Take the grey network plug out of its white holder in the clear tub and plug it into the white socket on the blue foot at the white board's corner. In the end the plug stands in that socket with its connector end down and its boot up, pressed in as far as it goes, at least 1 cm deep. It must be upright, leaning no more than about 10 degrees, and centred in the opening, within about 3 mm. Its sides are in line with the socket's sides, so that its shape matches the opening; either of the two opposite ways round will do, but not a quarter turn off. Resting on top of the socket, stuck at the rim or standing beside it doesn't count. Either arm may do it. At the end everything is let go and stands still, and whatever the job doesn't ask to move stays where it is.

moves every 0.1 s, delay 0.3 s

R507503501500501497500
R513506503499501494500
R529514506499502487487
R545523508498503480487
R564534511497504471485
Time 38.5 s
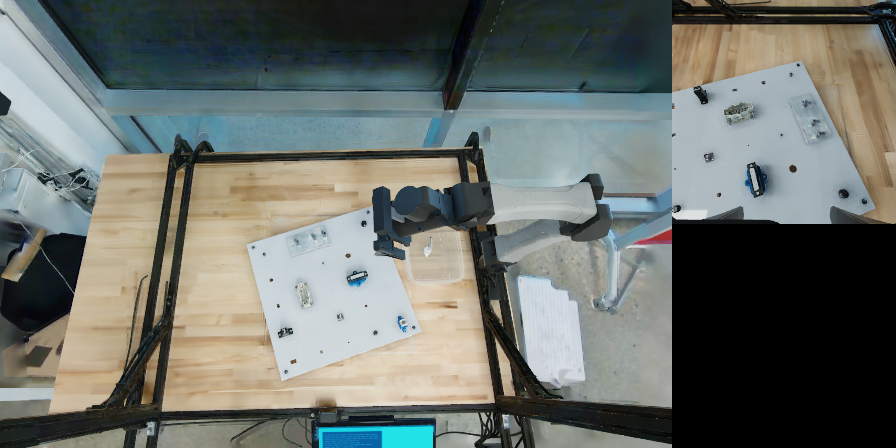C569 R523721327428569502501498600074

R576543512496505465494
R580548510496504463487
R580552507495503463500
R573549503495501466492
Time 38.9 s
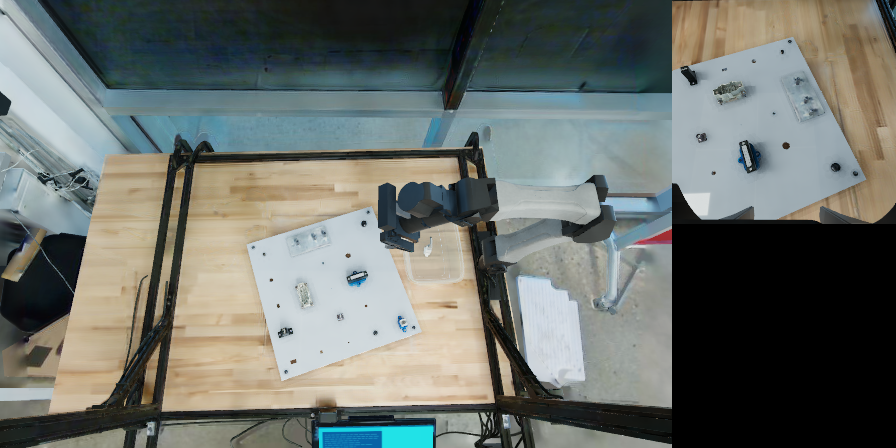C569 R532724330437577505506499600049

R563543502495500470500
R548532499496499477500
R538526498497499483500
R528518497497498487500
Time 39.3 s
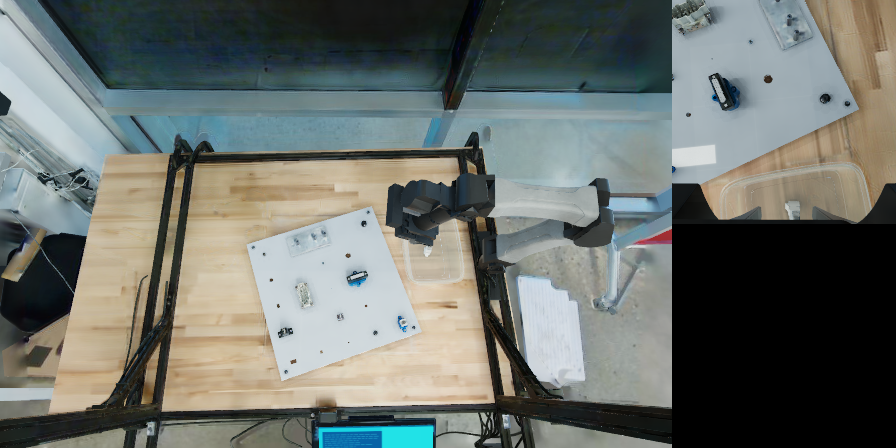C569 R550735334460592506512499599041

R523514497497498490500
R519511497498498491500
R518511496498498492500
R518511496497498492500
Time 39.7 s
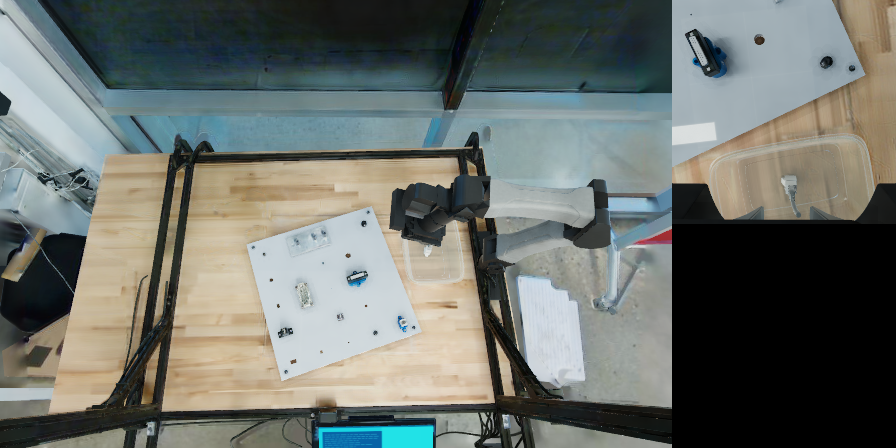C569 R557740335470595505513499599039

R518511496497498492500
R515509496498499492500
R510505497499499495500
R505502498
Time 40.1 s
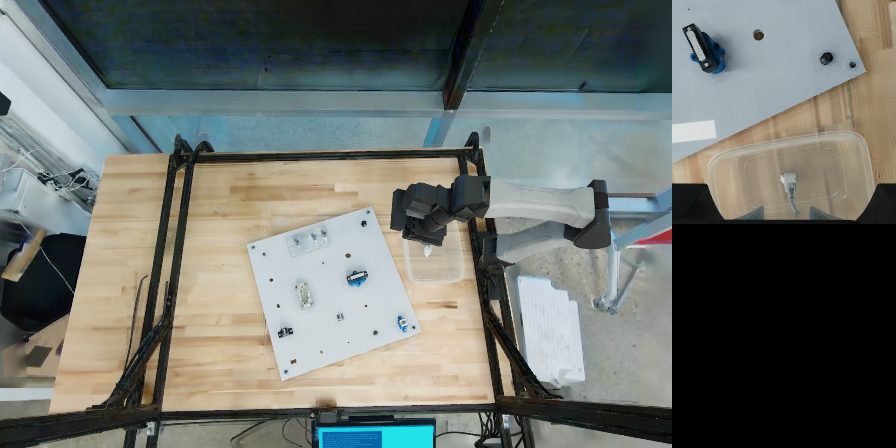C569 R559741335473596504512500599039

R502502499
hold
hold
hold
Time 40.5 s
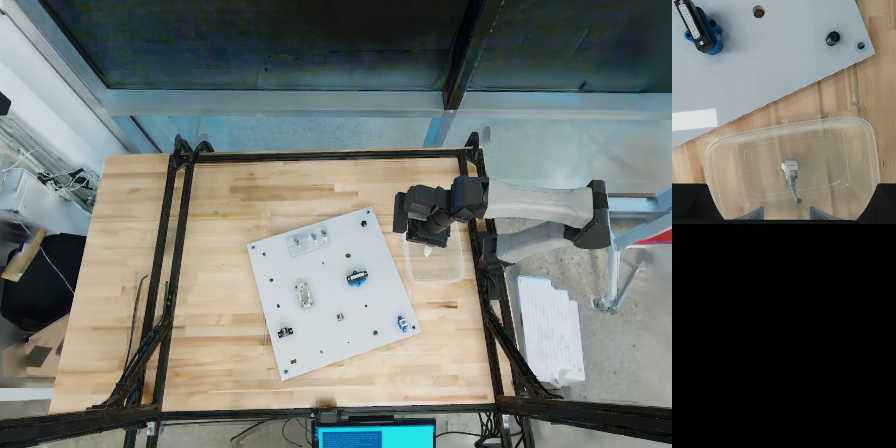C569 R561742334477597503511500599039

hold
R503502502500502500500
R507504504500504500500
R510515505500505501500
R511524506500506502500
R505535505500505503495
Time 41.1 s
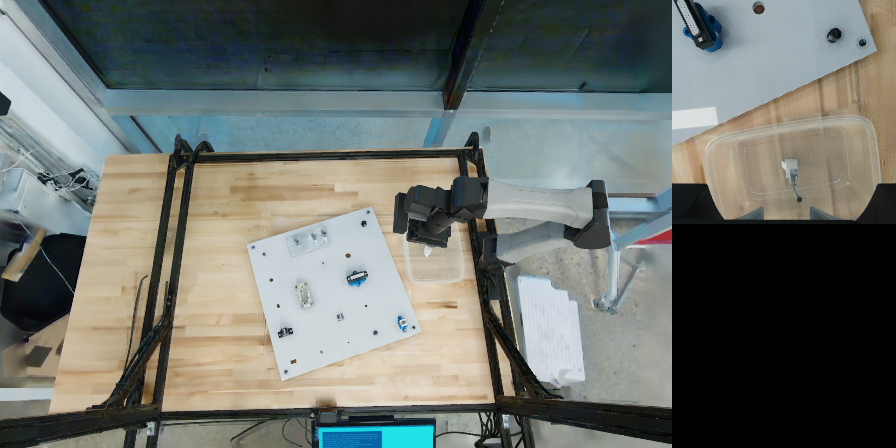C569 R562743334478598502512500599039

R495539505501503505495
R486536505502502507493
R481530506502501509500
R478520507502501510495
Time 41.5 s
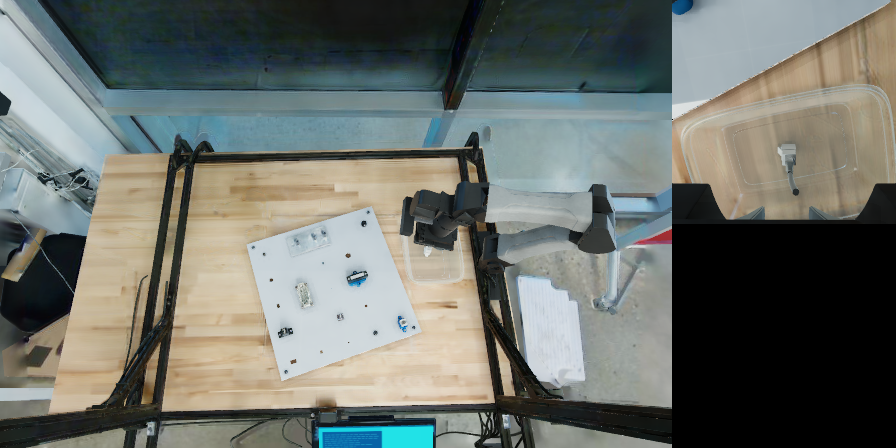C569 R570752334485599502516501599034

R479515507502501509500
R481508506502501507500
R484505505502501506500
R486502504502501505500
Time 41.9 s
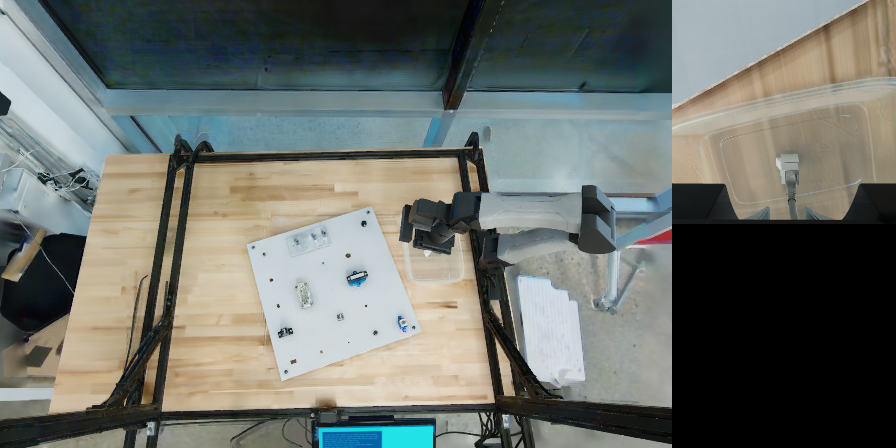C569 R570763334483598502517501599029

R489501504501501504500
R490501504501501503500
R491501503501501503500
R492500503501501503500
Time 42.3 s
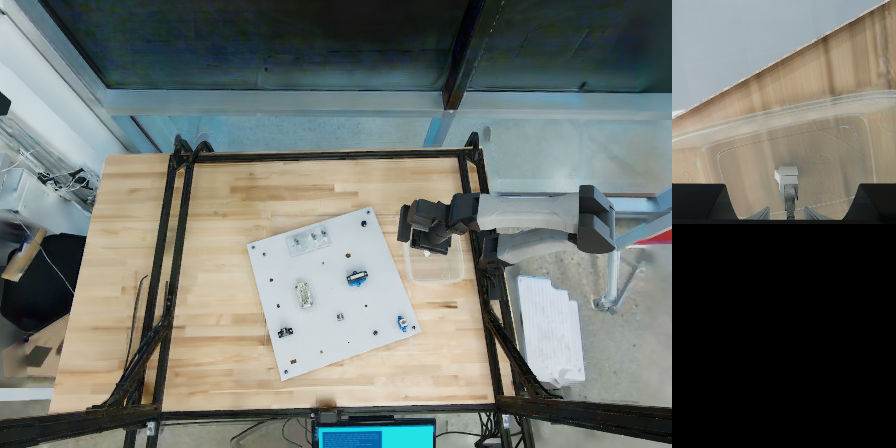C569 R568764335480598503517501599029

R494500502
R497500502
hold
hold
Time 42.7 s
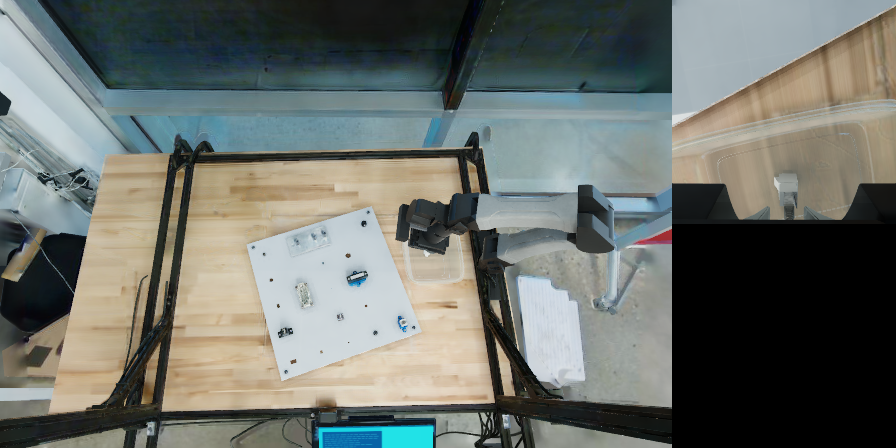C569 R567764335478598503517500599029

hold
hold
R501500501500500499495
R501500501500500499495
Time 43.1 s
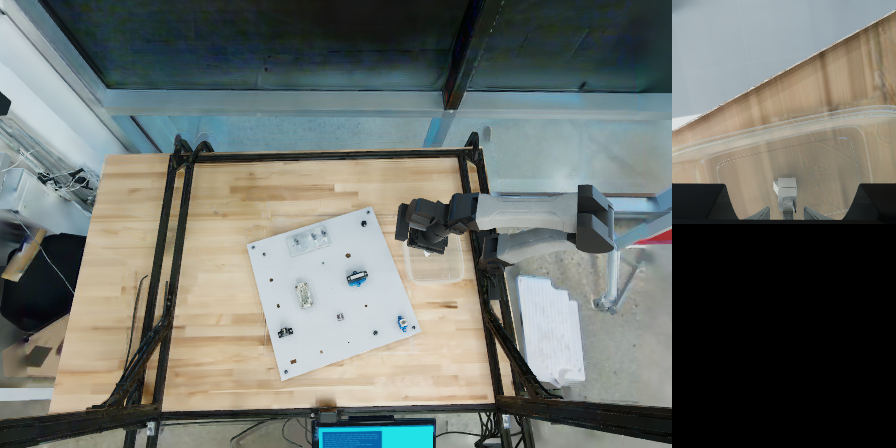C569 R566764336477597504517500599029

R501500501500500499494
hold
hold
hold
hold
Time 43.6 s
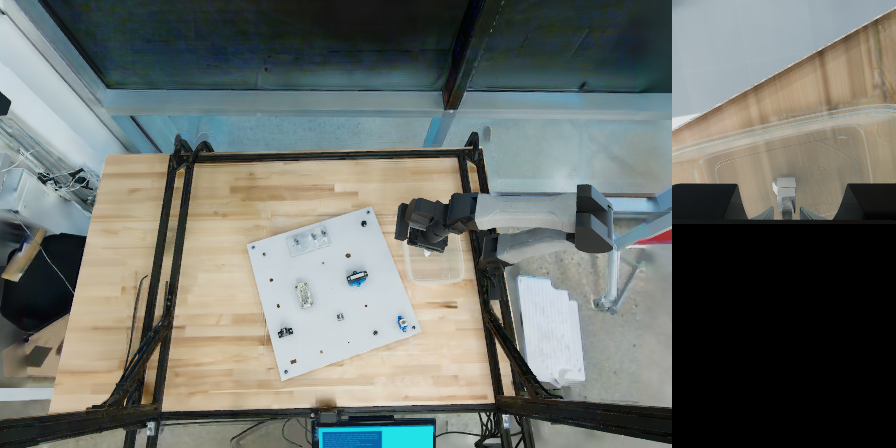C569 R566764336478597504518500598014

hold
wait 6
R500499500500500500482
R500499500500500500482
R500499500500500500494
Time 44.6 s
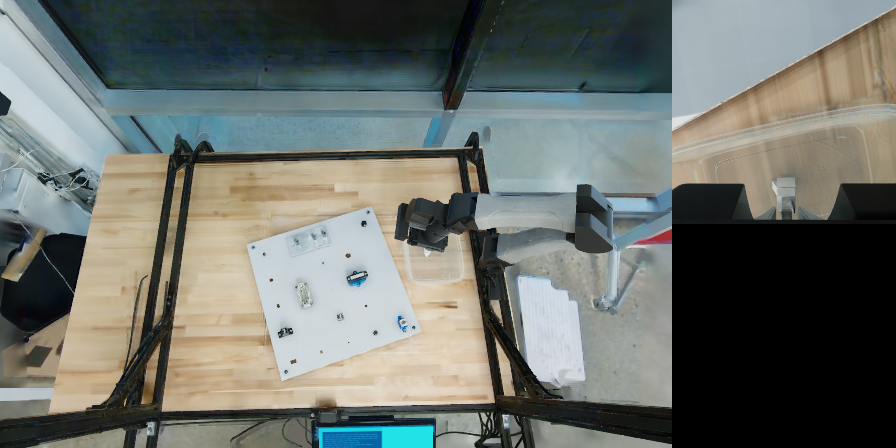C569 R566764336478597504518500598018

R500499500500500500494
R500499500500500500494
hold
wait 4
R499499500
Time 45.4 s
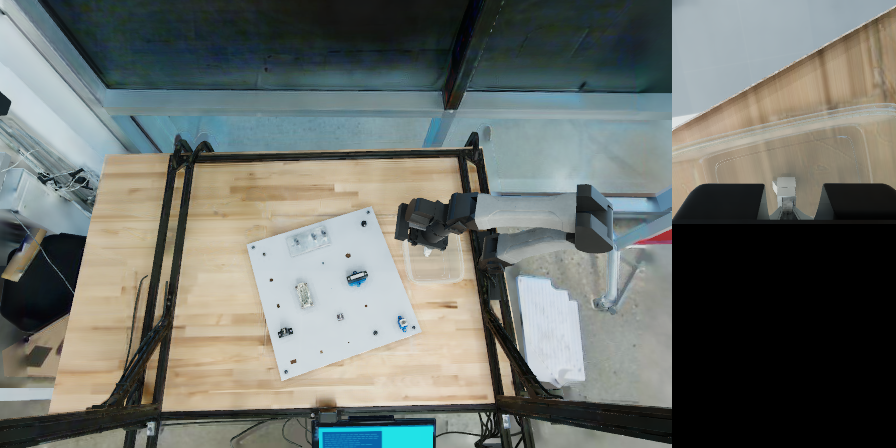C569 R566764336478597503518500598007

R500498500
R500498500
R500497500
R500497500
R500497500
R500497500
R500496500
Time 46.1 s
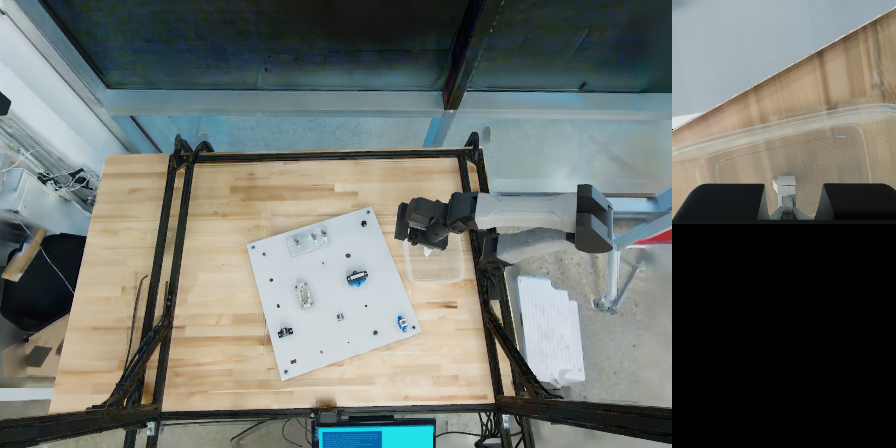C569 R566763336478597503518500598007

R500495500
R500494500
R501495500
R501497500
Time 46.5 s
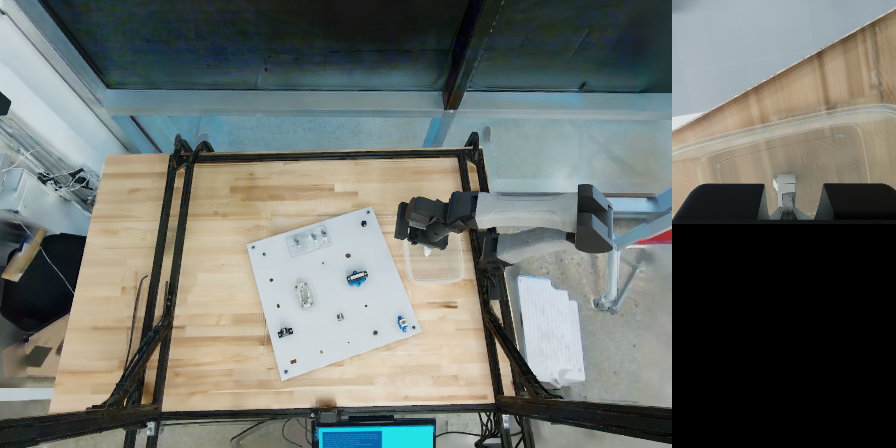C569 R566763336478598503518501598007

hold
hold
hold
hold
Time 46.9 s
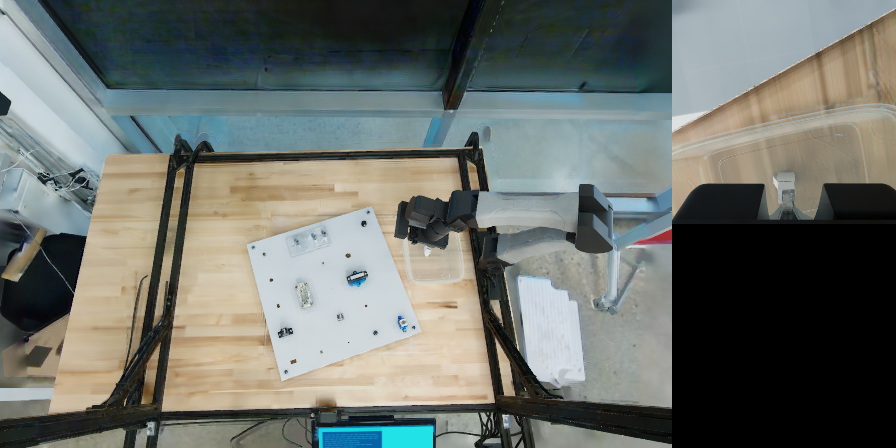C569 R566762336479598503518501598007

R499492500
R499486499
R497471496502497503494
R497461491503495504494
R491461470506489507494
R488467451508484509494
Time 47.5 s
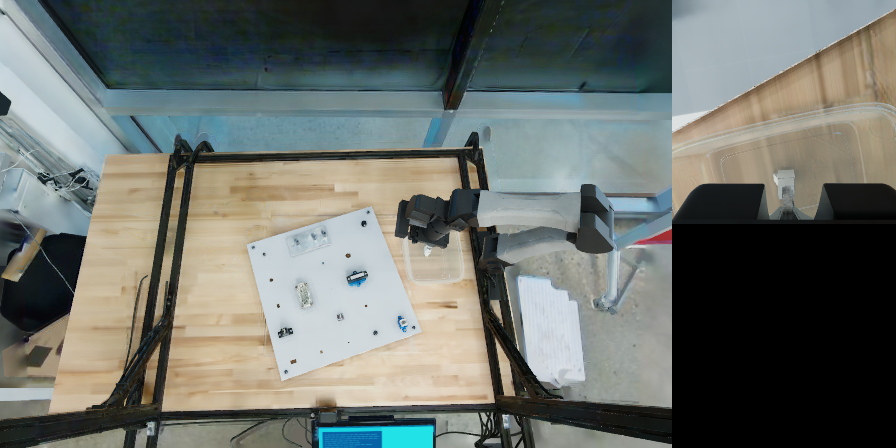C569 R566759336478597503518500598007

R485482436510483509494
R481491434511487510494
R476499437511491512494
R468504438510494513494
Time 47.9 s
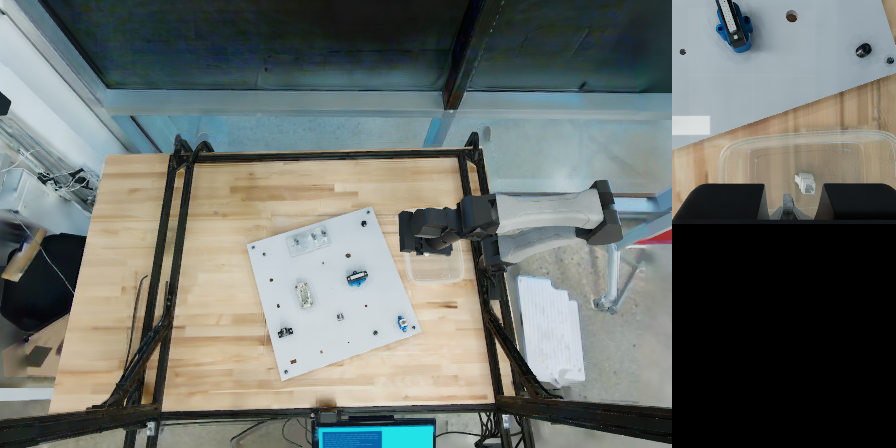C569 R561747325467594503497495600007

R465506443507497515494
R463505445505498516494
R467505453502499515494
R471507459500499513494
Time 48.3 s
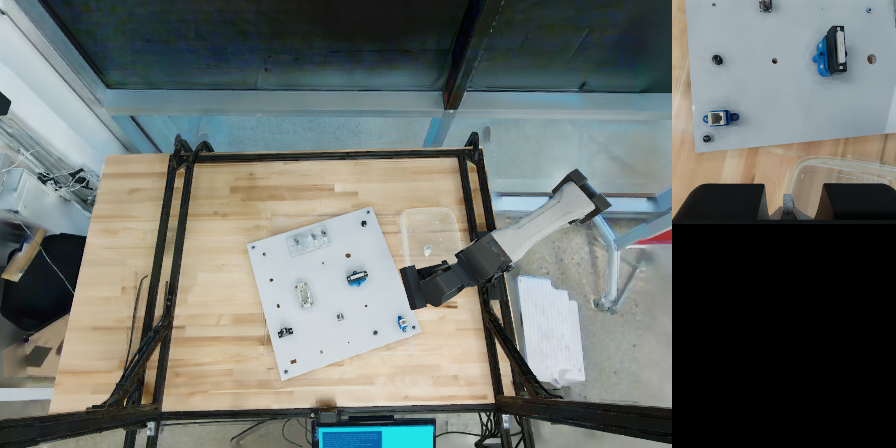C569 R556747301460591507473481594007

R477507470499501511494
R481508476498502509494
R486505482498503507494
R489502486497503506494
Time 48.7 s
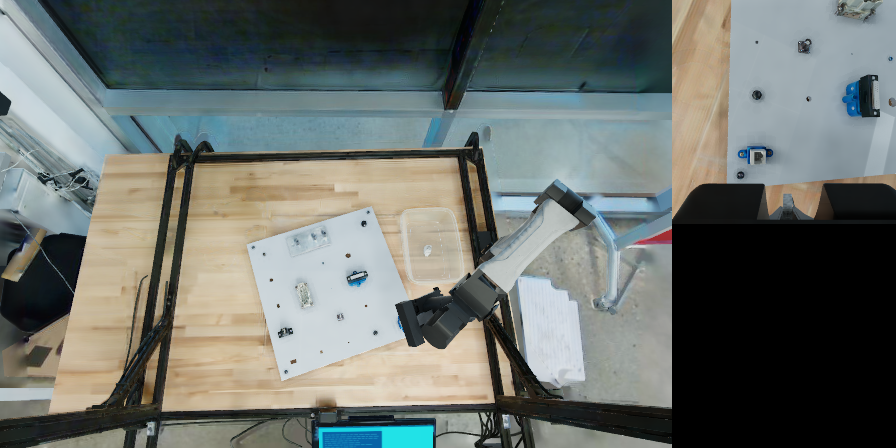C569 R550750290452587509470474592007

R491501488497502505494
R492501489497502504494
R493501489497502504494
R493501490497502504494
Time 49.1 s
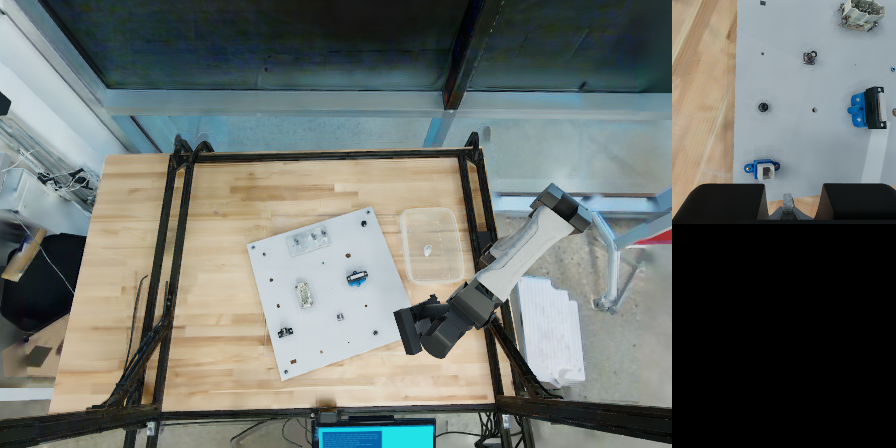C569 R548751288450586510471473592007

R494502491498501503494
R496501495
R498501497
hold
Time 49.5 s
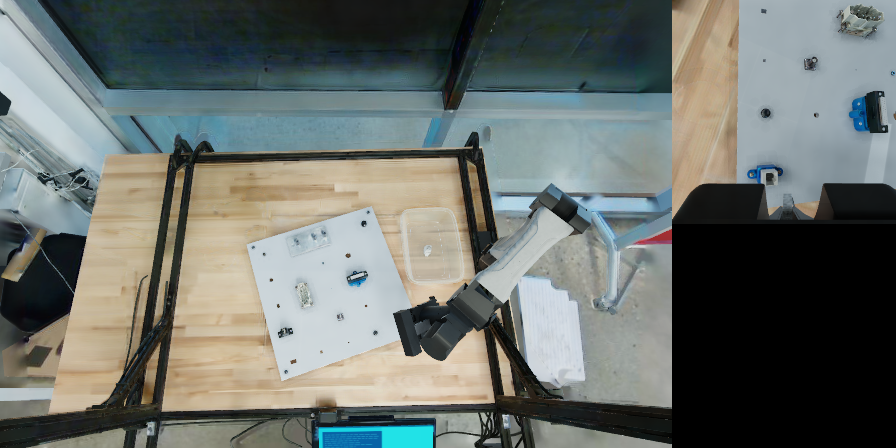C569 R547751286447585509473473592007

hold
hold
hold
hold
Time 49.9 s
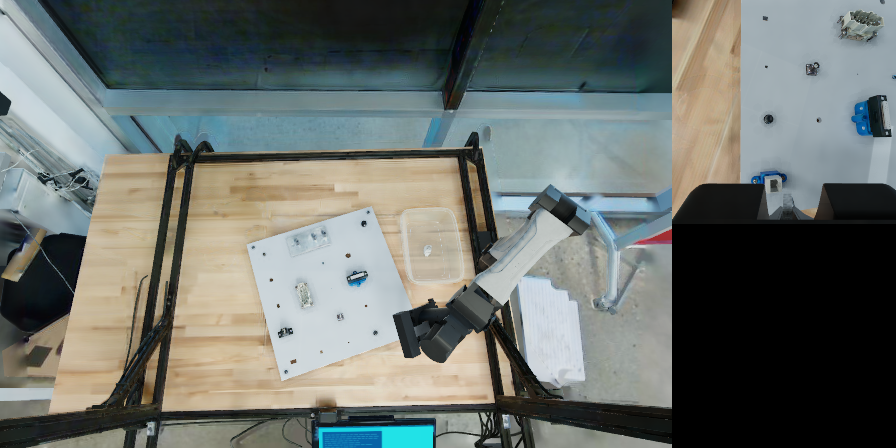C569 R546751285446584508473474593007

R500500500
R499500499
R497500497
R495501496
R495504496
R496507497
R498509499
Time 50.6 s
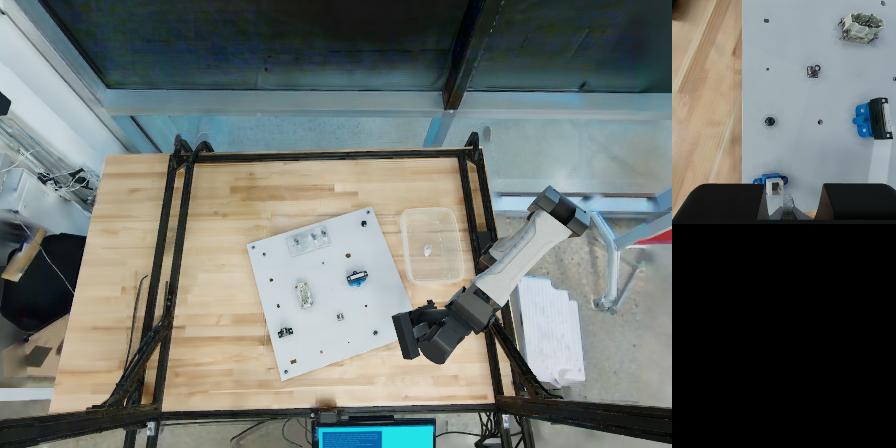C569 R545751284447584509473474593007

R499509500
R500508501
R502509503
R504510504
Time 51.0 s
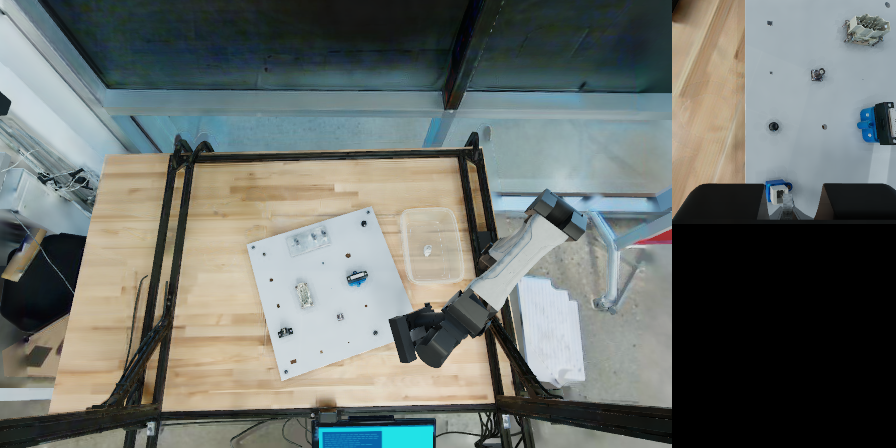C569 R544752283446584508474474593007

R505510505
R505510506
R506510506502499498494
R506510506502499498494
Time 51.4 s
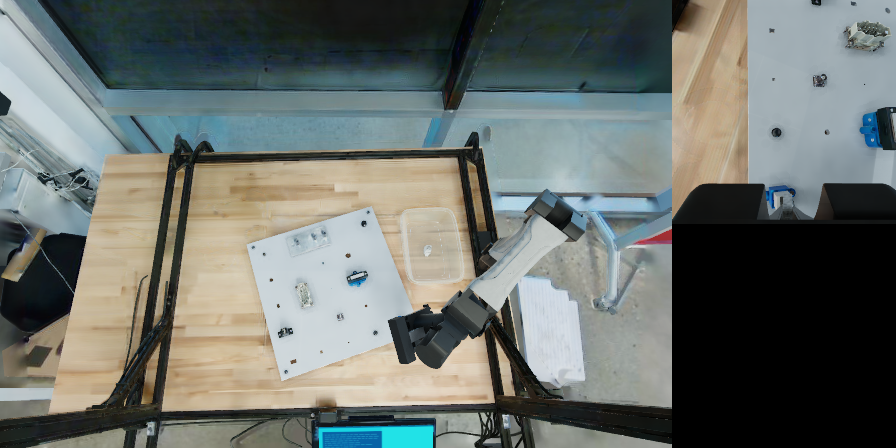C569 R543752282445583507474475593007

R505508506502499498494
R503503503
hold
hold
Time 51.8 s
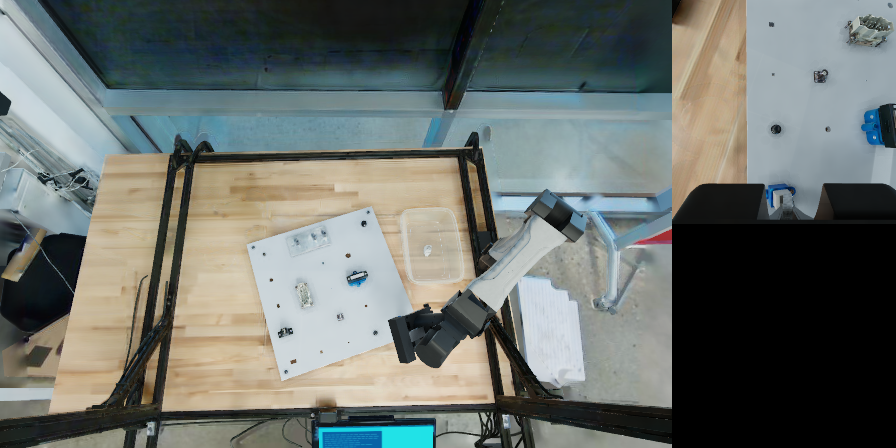C569 R544754283446584508474474593007

hold
R501501501
R501502500
R500503500
R500503499
R500503499
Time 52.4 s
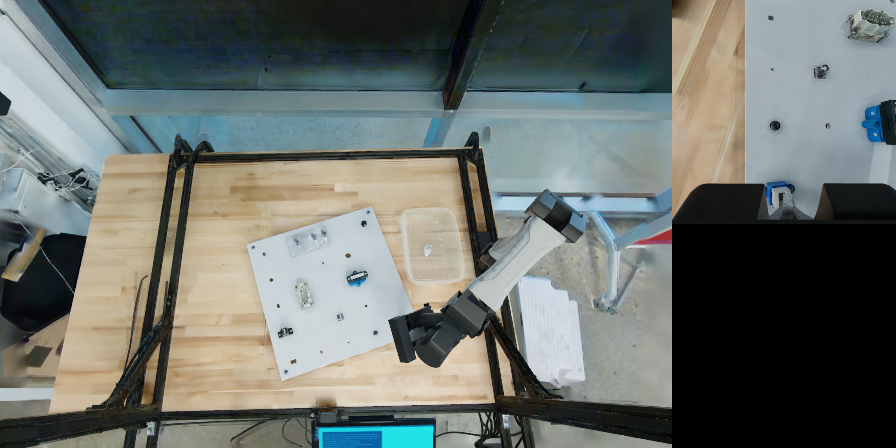C569 R544755284447584509473474593007

R500503499
R499503499
R499503499
R499503499
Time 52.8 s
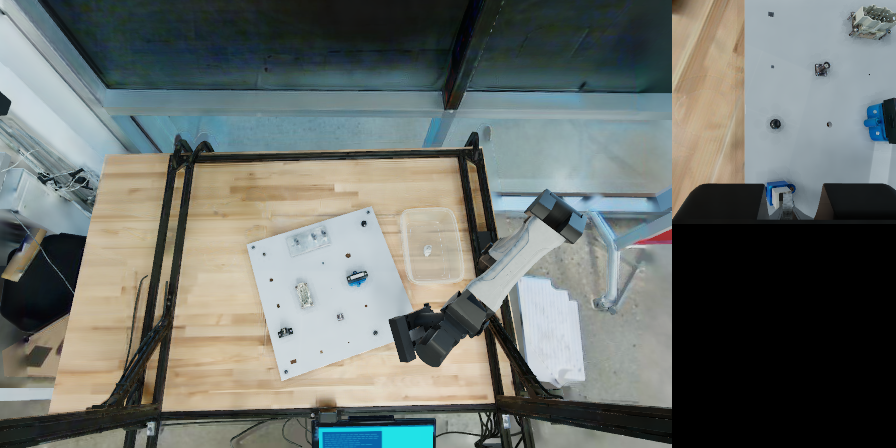C569 R544756284447584509473474593007

R500503499
R500503500
R501503500
R501502500
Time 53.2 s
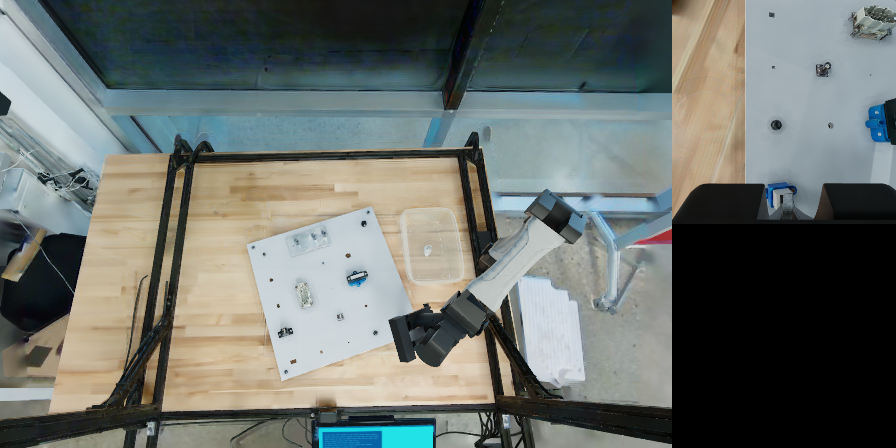C569 R544756283446584508474474593007

R501503500
R501503500
R501502500
R501502500
R501502500
R501502500
R501502501
R501502500
R501502500
R501502501
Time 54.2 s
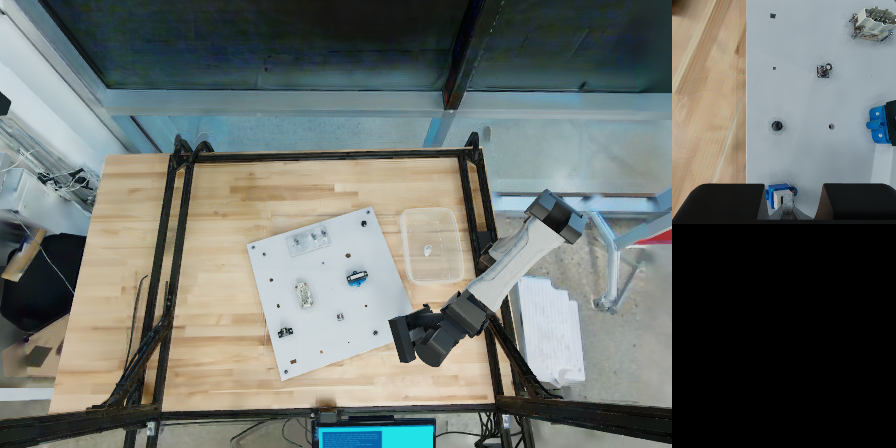C569 R544756283446584508473474593007

R503501500
R504501499500499499494
R506500498
R508501498499498499494
R510500498
R511500499499498499494
R510500500498498498494
R510500500498498497494
R510501500498499497494
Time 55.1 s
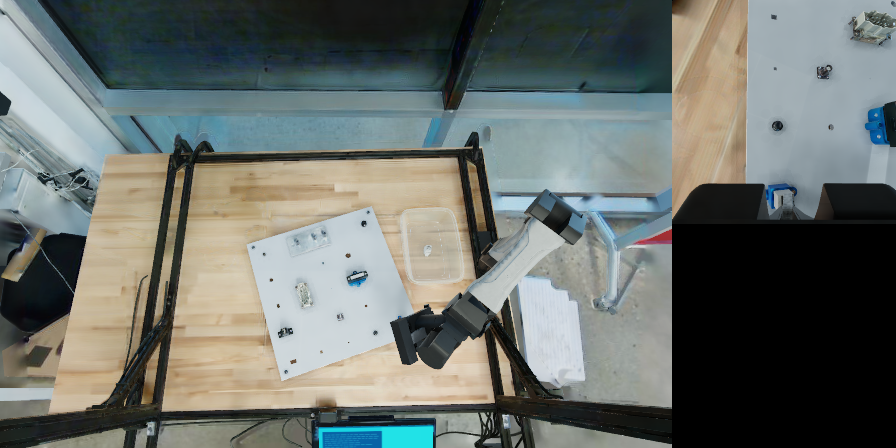C569 R544757283444582509473472592007

R510501500498499496494
R509502500498499496494
R509503500499499495494
R509504500499499495494
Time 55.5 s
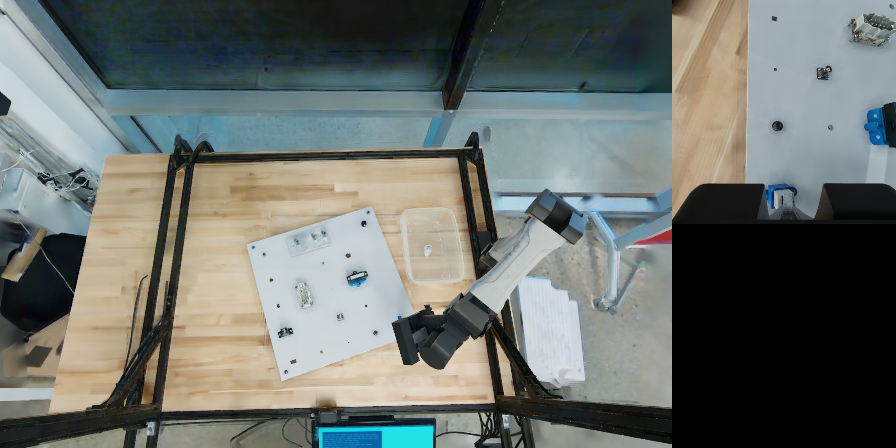C569 R544757283443582509473471592007

R508505500500499495494
R508505500500499495494
R508505500500499495494
R508505500500499495494
R508505500500499495494
R508505500500499495494
R508505500500499495494
R508504500500499495494
R507504500500499496494
R506503500500500497494
R504503500
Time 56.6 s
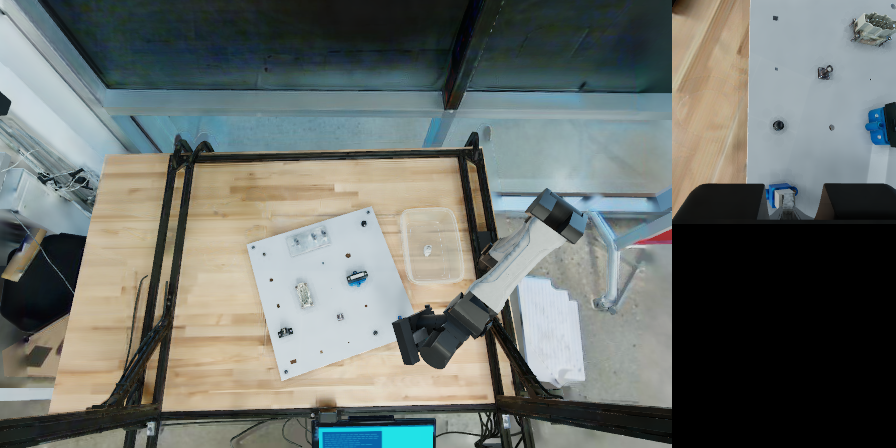C569 R545757283444582508472472592007

R504503500
R504503500
R504503500
R504502500
R504503500
R504502500
R503502500
R503502499
R503502499
R503502499
R503502499
R503502499
R503502499
R503502499
R503502499
R501502500498502496494
R498502501496503493494
R498502500495503491494
R499502500495502489494
R500503501496501489494
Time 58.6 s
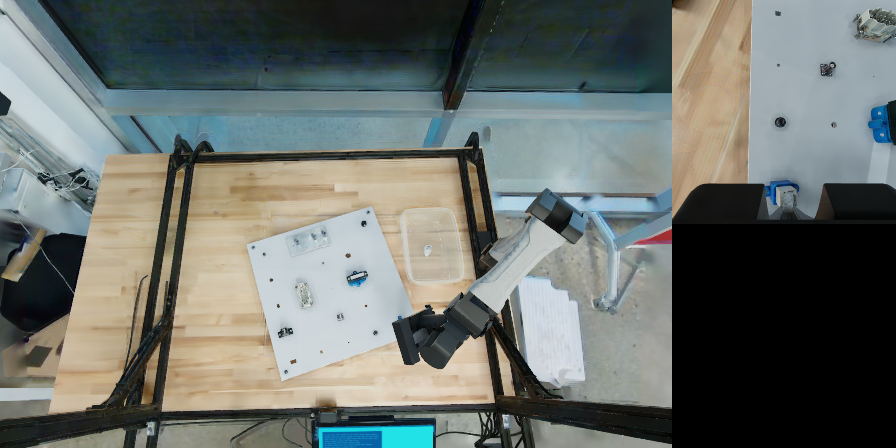C569 R545757283446584507471474592007

R500503502496500489494
R500503502496499490494
R500503502496499490494
R499504501497499490494
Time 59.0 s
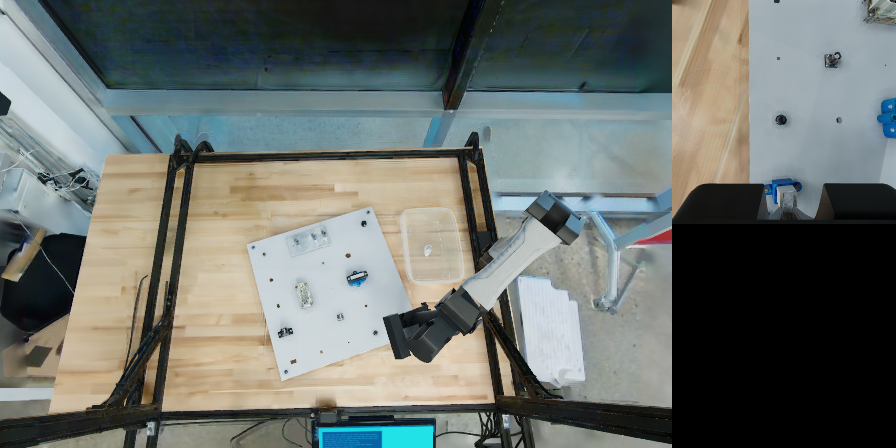C569 R545757283455589504472482594007

R499504501497498489494
R499505501497498489494
R499506501497498490494
R499506501497498490494
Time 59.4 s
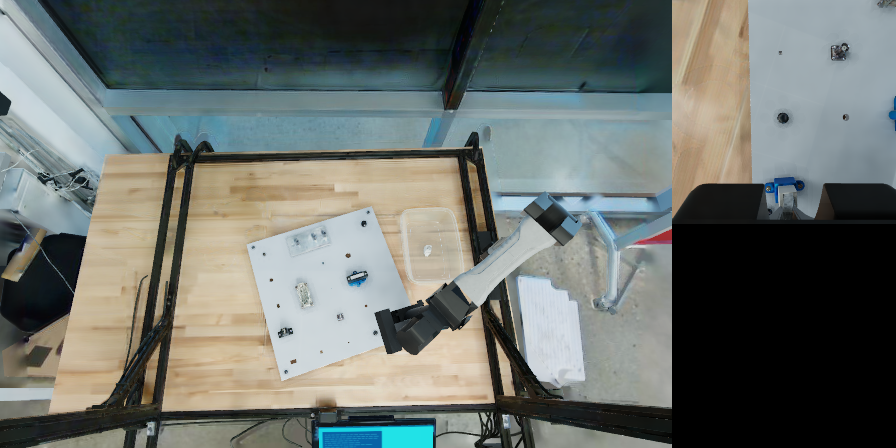C569 R545758284463593499472489595007

R498507501497498490494
R498508501498498493494
R498508500500498496494
R498508500
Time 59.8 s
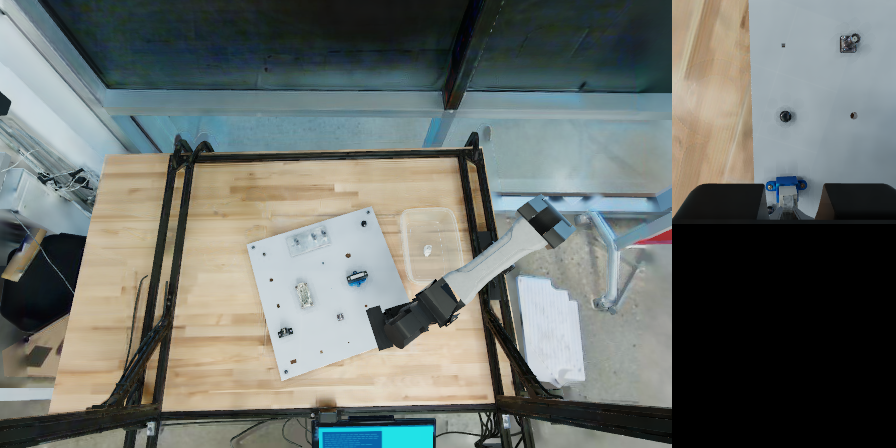C569 R544758284473596495471497596007

R497509500
R498509500
R498509500
R498509500
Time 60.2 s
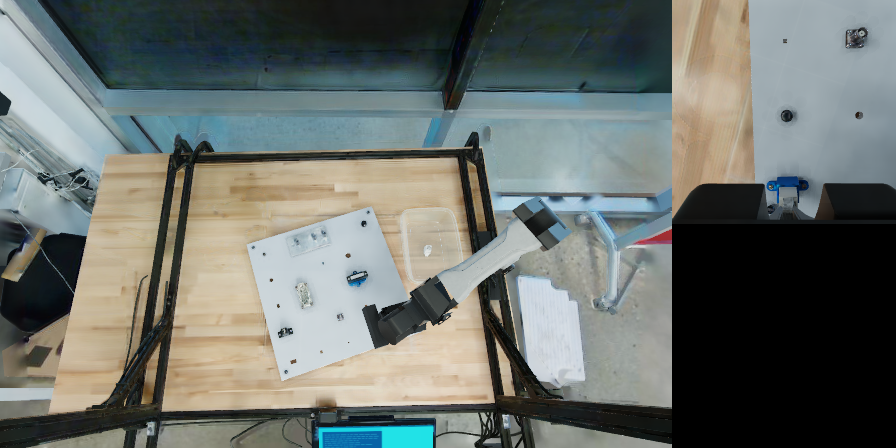C569 R544759284477597493470500595007

R498508500
R498508500
R498508500
R498508500
R498508500
R498507500
R498507500
R498507500
R498507500
R498507500
R498507500
R498507500
R498507500
R498503500
R499500500
R499500500501499500528
R497499499501499500528
R497498499501499501524
R488495505503501506500
R487491508505501507500
R485486508505502508500
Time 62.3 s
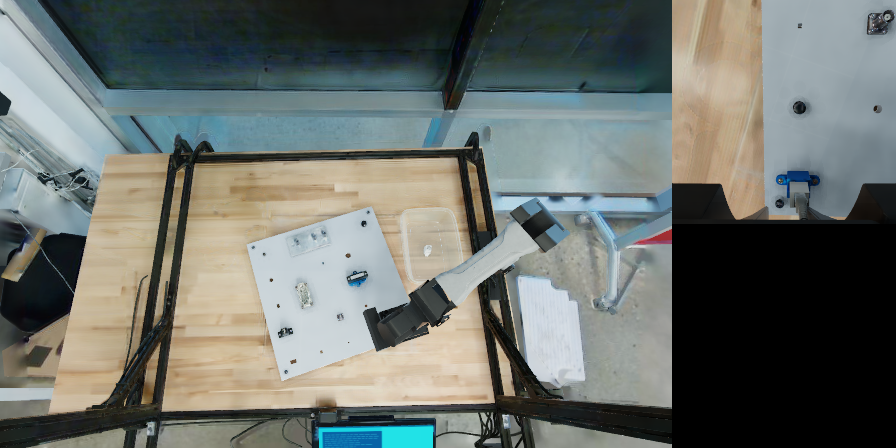C569 R547760282483598489468505595034

R480472507504502511500
R476460506504502514500
R472447505503502516500
R472440504502502518500
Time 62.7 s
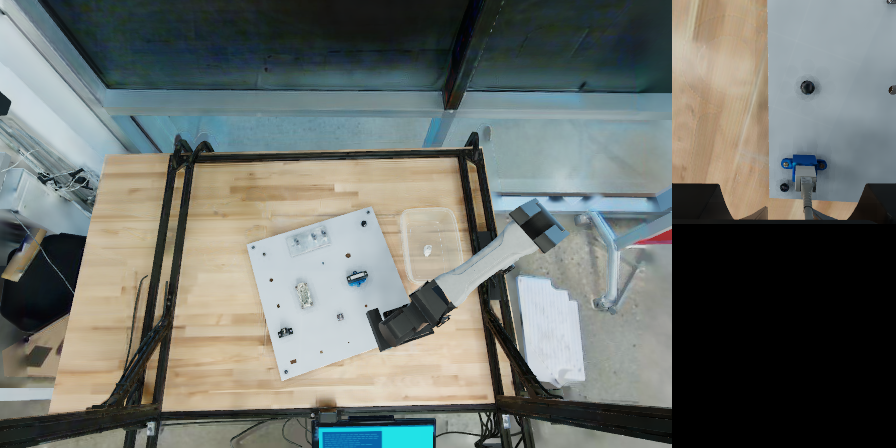C569 R552760283491599490468506595032

R474442506502502518500
R477446508502502518500
R478455508502502517500
R477461508502502518500
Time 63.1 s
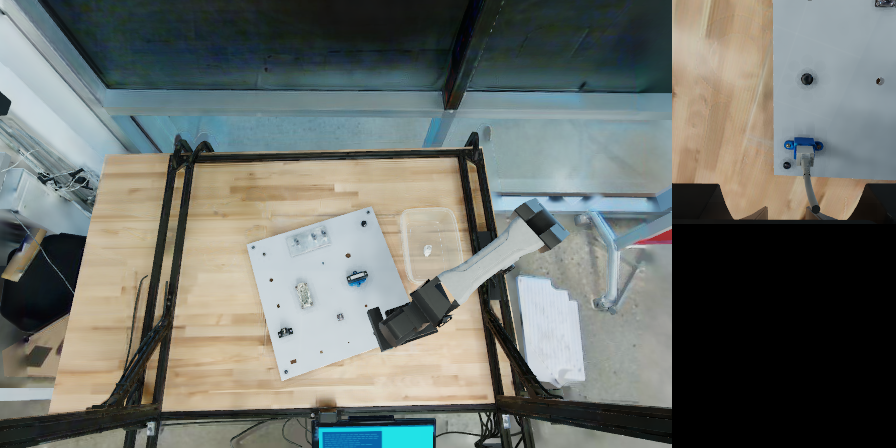C569 R552751282494599491468506594032

R475469507502502518500
R473473506502502519500
R471475505501502520500
R469476504501502520500
